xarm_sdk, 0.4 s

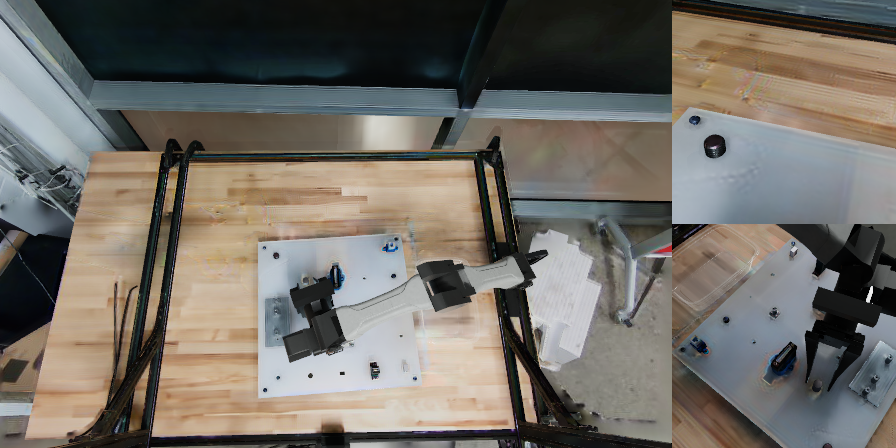R 523 23 41, 33 -88 -33, -94 -35 1, 38. Camera 471 268 1065, -2 -37 -93, -100 1 2
arm.set_servo_cartesian([523.3, 23.2, 40.8, 179.1, -70.6, -68.8])
arm.set_gripper_position(441)

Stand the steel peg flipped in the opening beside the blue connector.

arm.set_servo_cartesian([527.6, 23.5, 86.7, 195.7, -70.8, -84.3])
arm.set_gripper_position(443)
